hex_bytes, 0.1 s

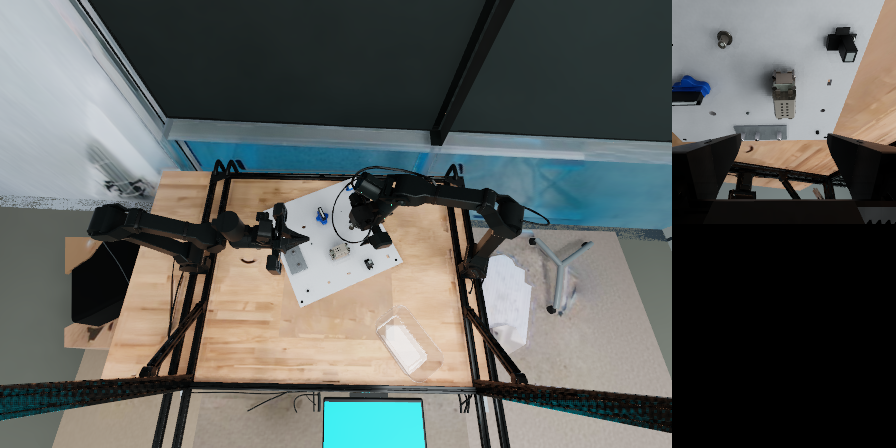R 77 880 377, -47 86 -20, 39 -1 -92, 79. Camera 1051, 1 91 42, 100 -1 0

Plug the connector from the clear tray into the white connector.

done
